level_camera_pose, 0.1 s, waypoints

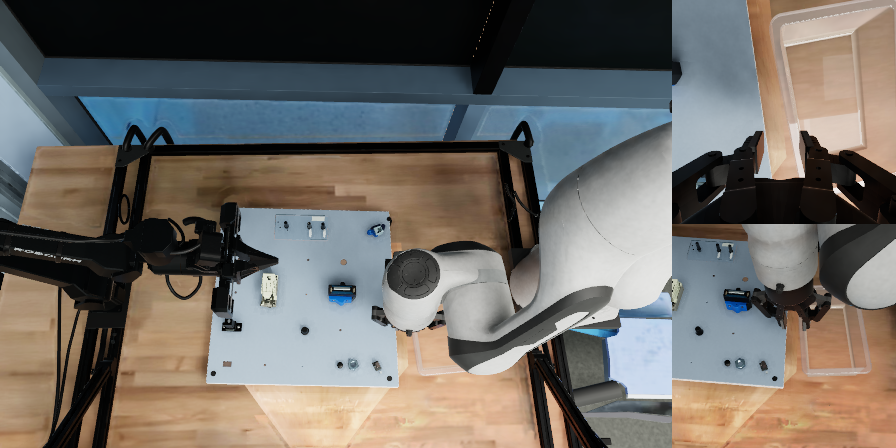R 147 978 208, 11 99 1, 99 -11 -9, 33. Camera 1080, 1 92 39, 100 -1 0
R537745302511599501599489491033

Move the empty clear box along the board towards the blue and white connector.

R538744303510599501599490497033
